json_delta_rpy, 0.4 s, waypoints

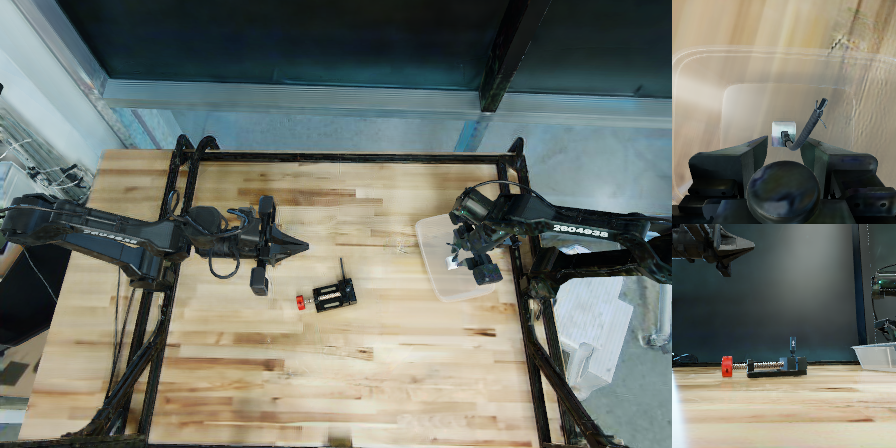R 185 -63 46, 31 9 -95, 28 -96 0, 33. Camera 463 302 1029, 2 -41 -91, -100 -3 -1

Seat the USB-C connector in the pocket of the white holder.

{"arm": {"position": {"x": 3.9, "y": 0.5, "z": 0.1}, "rotation": {"roll": -0.9, "pitch": 2.3, "yaw": 0.6}, "grip": 0.30}}
